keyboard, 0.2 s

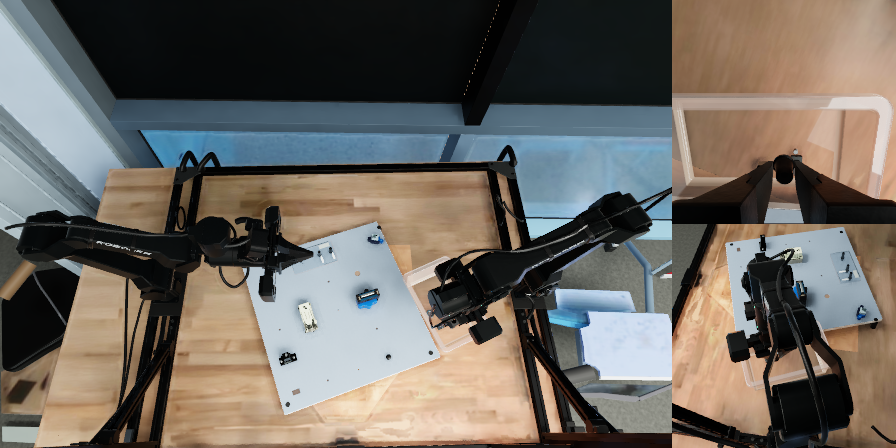R 288 966 260, 0 100 2, 41 2 -91, 15. Camera 1047, 0 90 44, 100 0 0

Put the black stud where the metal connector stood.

> x14
